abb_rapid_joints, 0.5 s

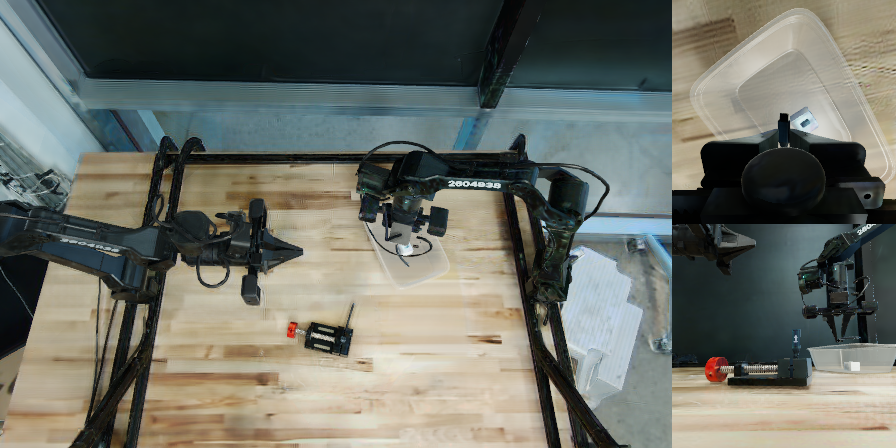R joints -21 108 82 -64 0 -98, 325 -128 87, 0 0 -100, -98 22 0, 10. Camera 468 304 1028, 0 -43 -90, -100 0 0
MoveAbsJ [-21.1,108.3,82.5,-64.3,0.1,-98.3], vmax, fine, tool0;
g_MoveTo 10.4;

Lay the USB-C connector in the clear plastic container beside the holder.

MoveAbsJ [-22.7,109.8,84.1,-64.5,0.1,-101.5], vmax, fine, tool0;
g_MoveTo 4.0;
